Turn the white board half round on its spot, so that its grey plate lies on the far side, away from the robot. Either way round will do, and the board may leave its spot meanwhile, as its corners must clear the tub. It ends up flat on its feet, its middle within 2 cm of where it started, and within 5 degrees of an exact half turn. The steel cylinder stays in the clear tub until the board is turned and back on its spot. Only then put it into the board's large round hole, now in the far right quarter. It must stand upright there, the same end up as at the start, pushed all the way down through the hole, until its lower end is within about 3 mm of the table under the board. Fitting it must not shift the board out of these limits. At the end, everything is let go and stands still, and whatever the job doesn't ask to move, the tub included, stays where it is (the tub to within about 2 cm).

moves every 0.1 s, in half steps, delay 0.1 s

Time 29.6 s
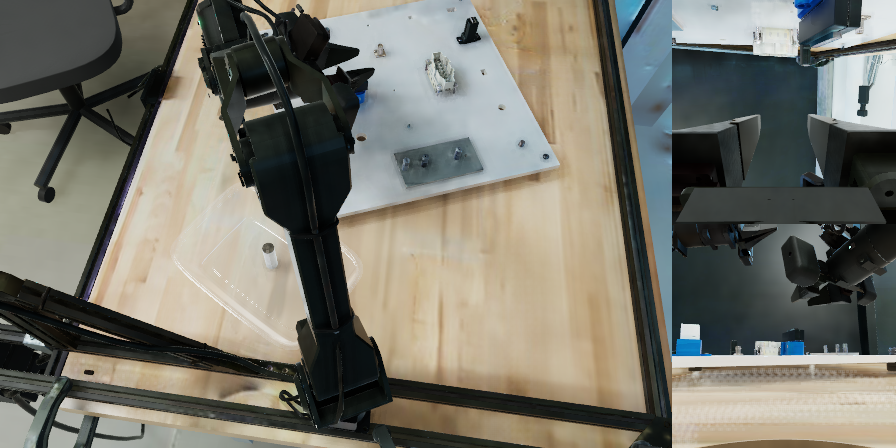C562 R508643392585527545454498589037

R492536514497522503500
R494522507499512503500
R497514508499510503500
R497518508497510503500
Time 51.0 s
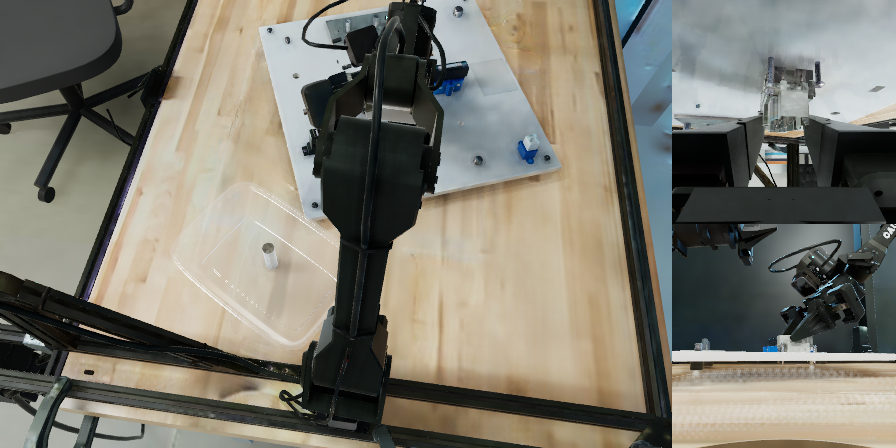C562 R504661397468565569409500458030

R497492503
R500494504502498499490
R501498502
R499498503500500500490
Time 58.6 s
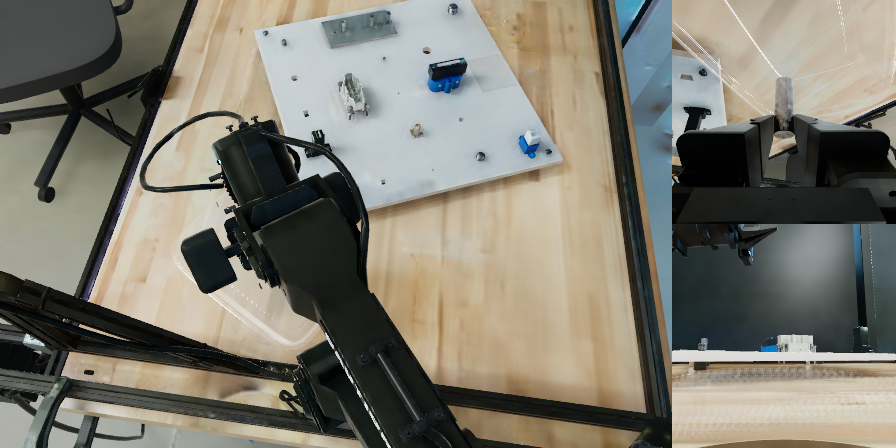C562 R476644328474582552411500455015

hold
hold
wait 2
R516496524503502501490
R532496546504504500490
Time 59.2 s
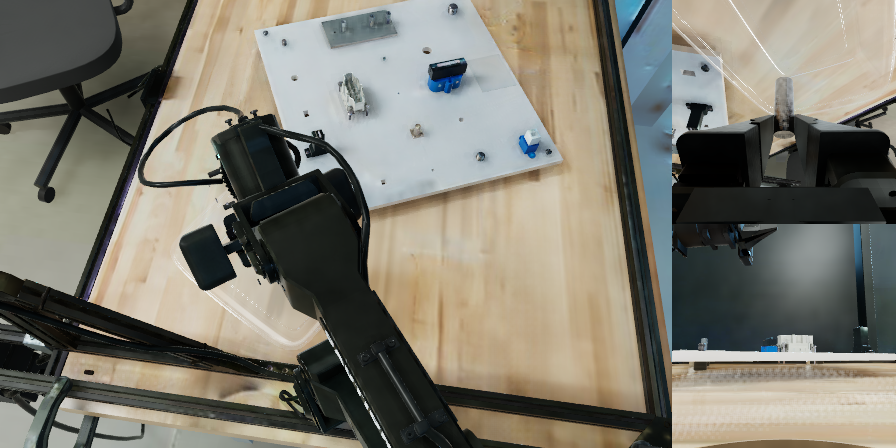C562 R478644329475581552410500457015

R541496557507504502490
R541496557507502502490
R545500558504504500490
R544498558504502500490
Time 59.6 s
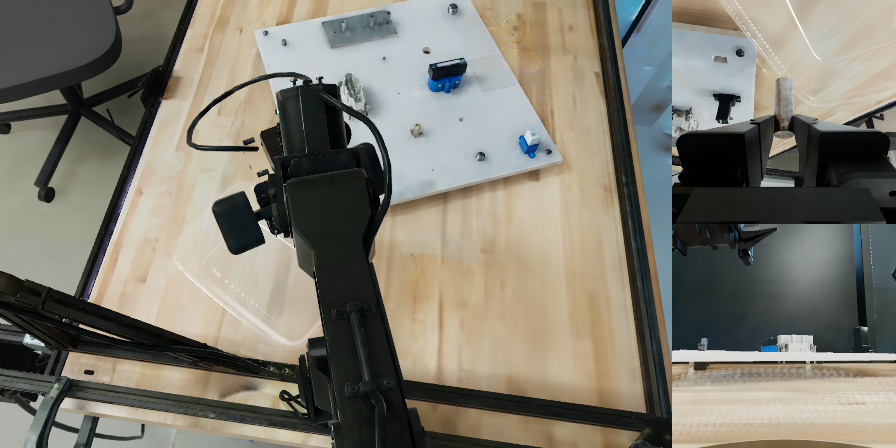C562 R486645341475580555409500458015

R544496560506504500490
R544498560507504502490
R542496561507502502490
R544498558505504502490
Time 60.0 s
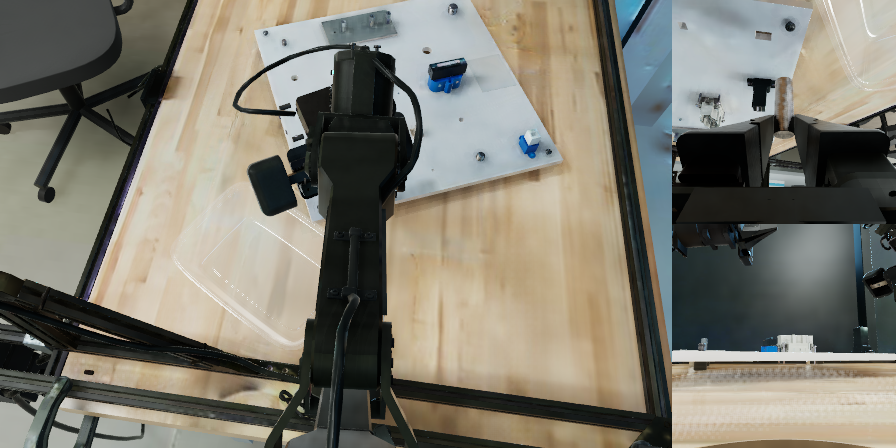C562 R495645353475577559408500461015

R545498558
R544496560504504500490
R544496560507504502490
R544496558507504502490
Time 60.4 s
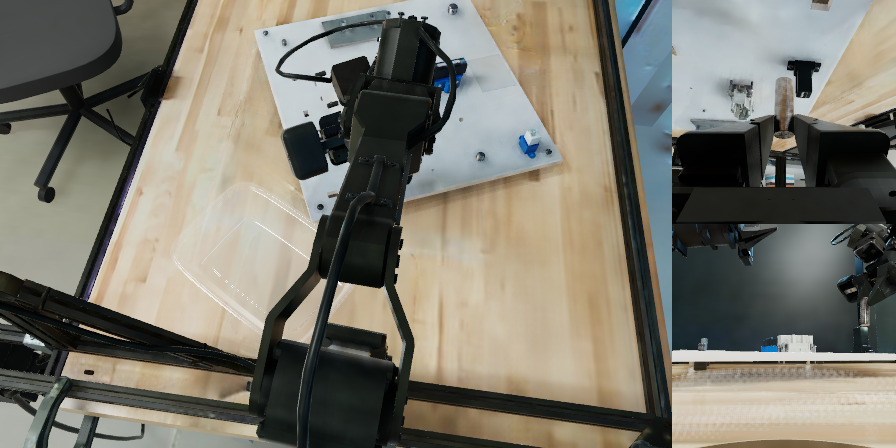C562 R503645365476575562407500464015

R544494558505504502490
R544496560504504500490
R544498558505502502490
R544494558507504502490
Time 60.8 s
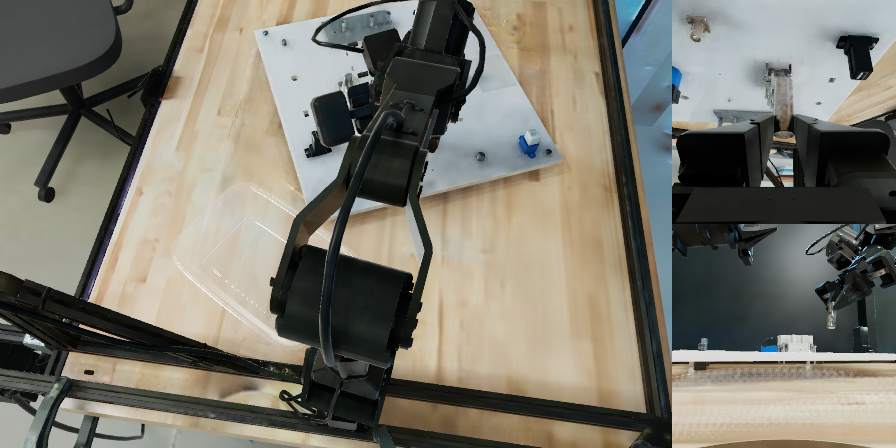C562 R512645377477573565406500467016

R544496558505504502490
R544496560505504502490
R546496559505504502490
R544496560506504500490
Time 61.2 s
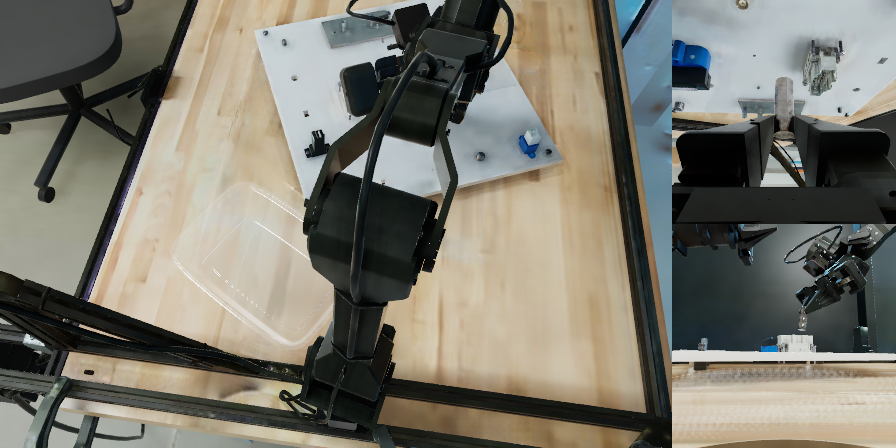C562 R521645389478570568405499470016

R544496558504504500490
R544494558505504502490
R544496560505504502490
R545498558505504502490
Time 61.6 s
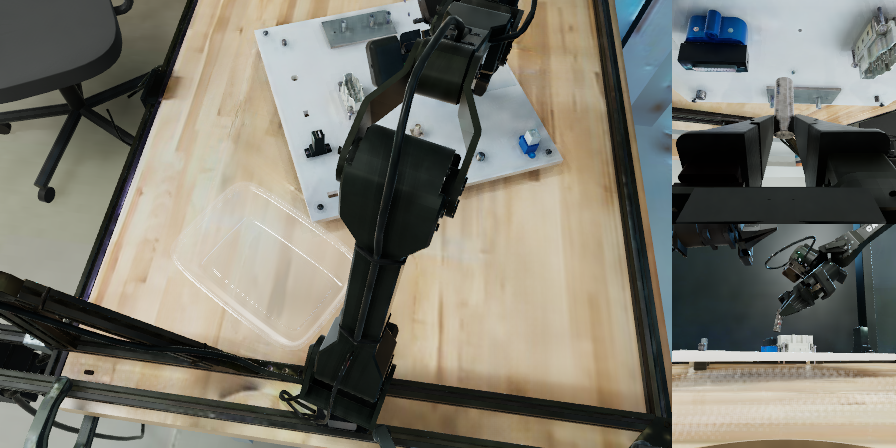C562 R530645401479567571404500472016

R540502560505502502490
R536506561505502502490
R532508556504504500490
R522506535
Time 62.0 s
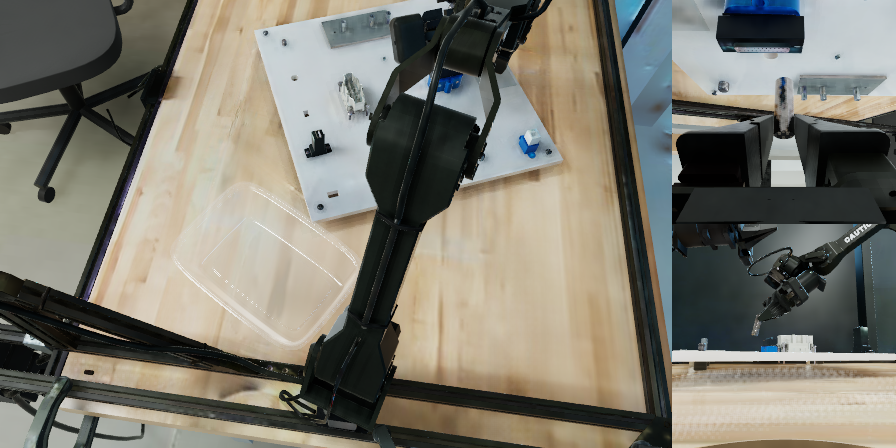C562 R538647412480565573403499474016

R505514524
R497524520
R497522520
R500520517
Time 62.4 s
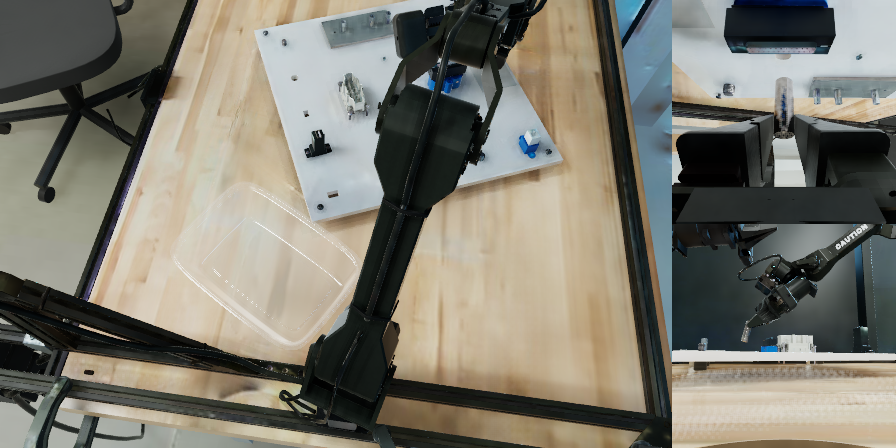C562 R538651417480565573403499475016

R501514513
R498514511
R497510510
R497508510
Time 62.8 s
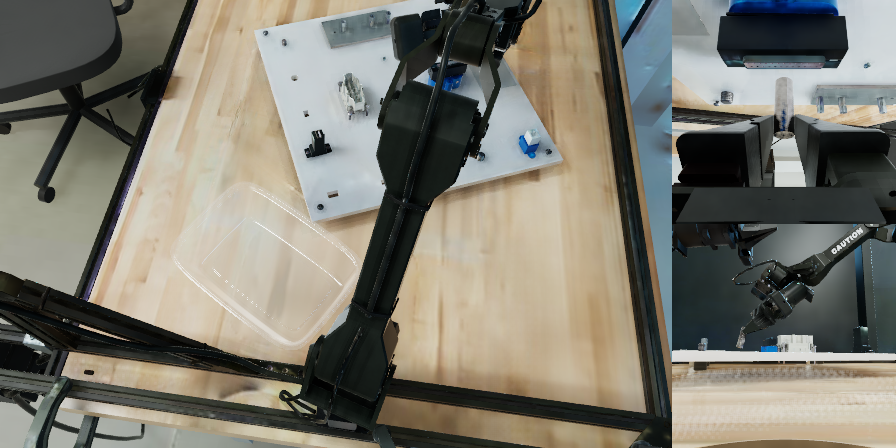C562 R538654419480565574403499475016

R501508508
R499508509
R500506506
R501502504
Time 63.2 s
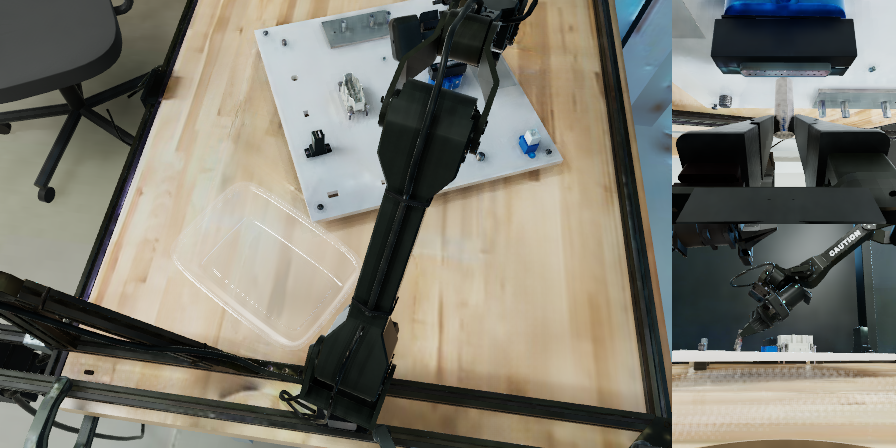C562 R537656420480565574403499475016

hold
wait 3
R501508497
R504514494502500499490
R500514496
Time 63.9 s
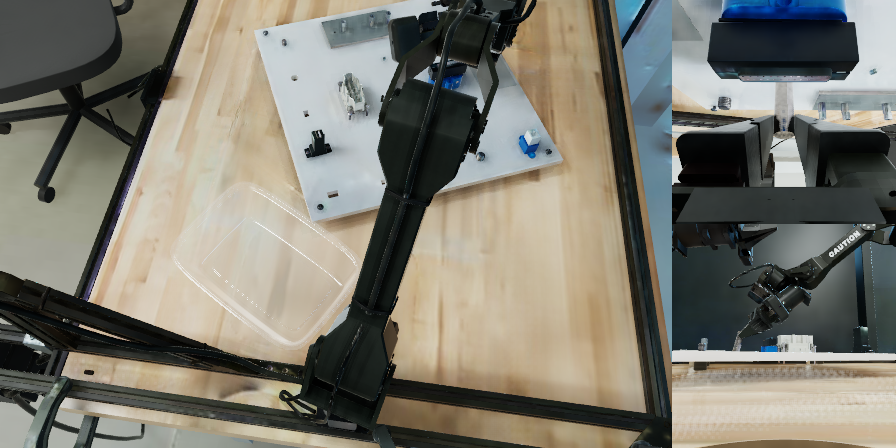C562 R537657420481565574403500475016

R500518496
R501510497
R500512496
R500508494
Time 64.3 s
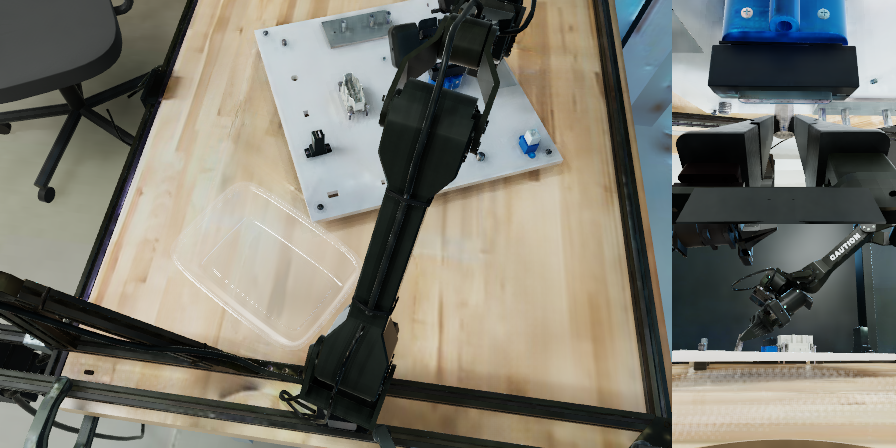C562 R537658420481563575403500475016

R501508491
R501506491
R502508489
R505508490
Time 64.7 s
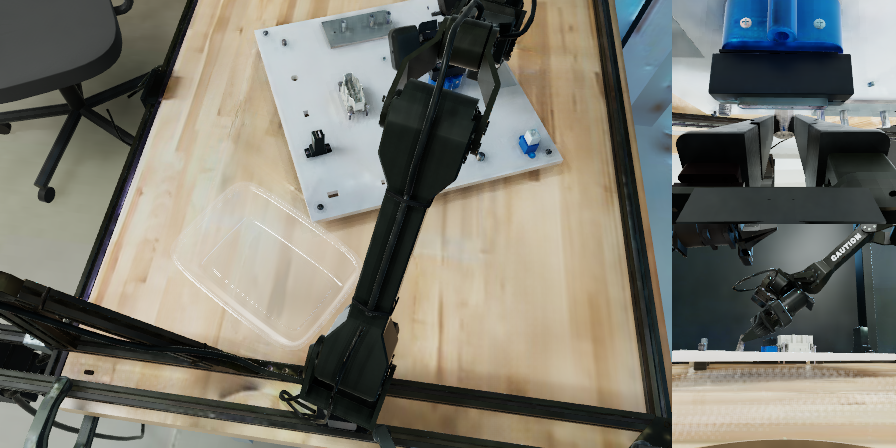C562 R538659418480564575403500475016

R501504491
R500504496489500498490
R499502503477500496490
R498500507474500495490
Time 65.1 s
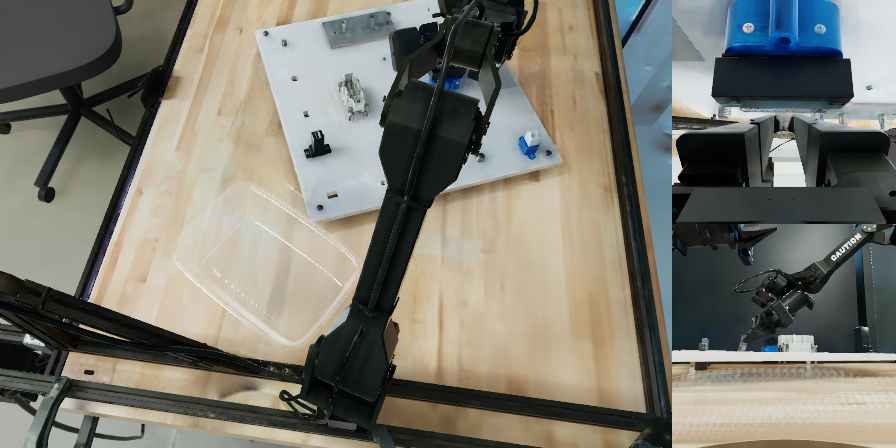C562 R537659418481569570403500474016

R496502506474502495490
R500502506476502494490
R500504504476500494490
R500506504486500497490
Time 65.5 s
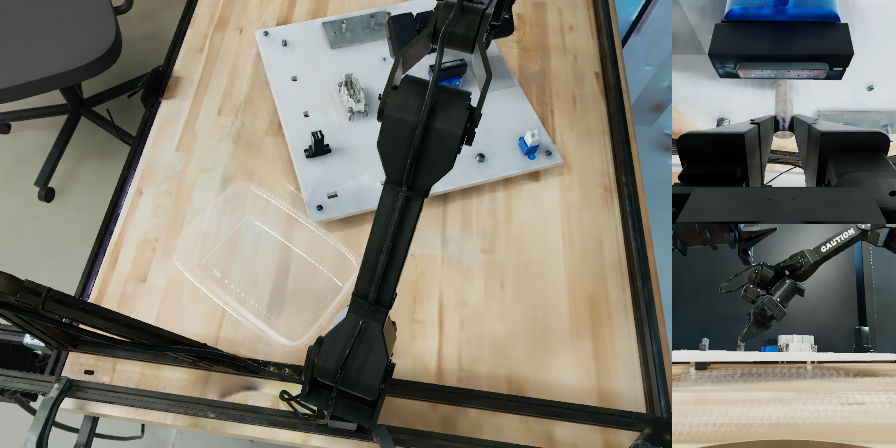C562 R537659420484580558403499475016

R498506505
R500510506
R499508509
R501502504
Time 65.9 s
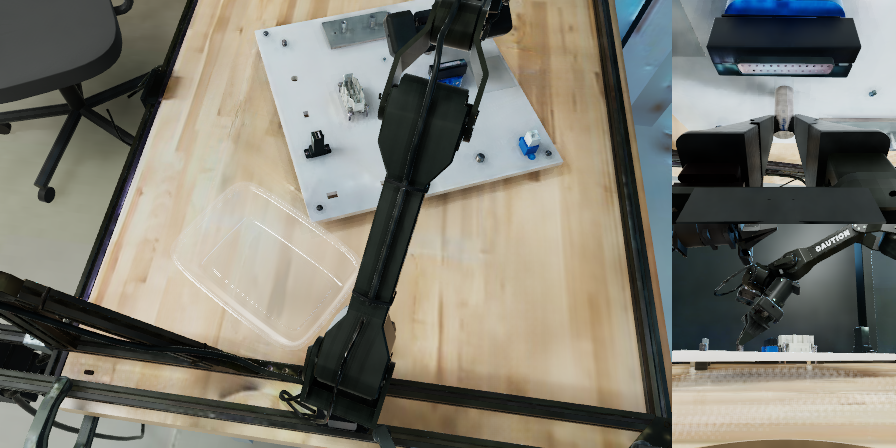C562 R537661420485582555403499474016

hold
hold
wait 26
R499508498
R502514499
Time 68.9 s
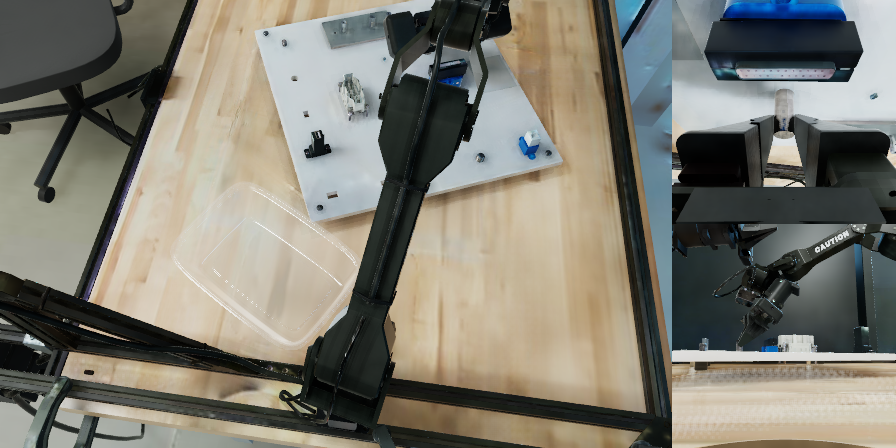C562 R537661420485582555403499475016

R501514502
R501514502
R499512503
R499514498
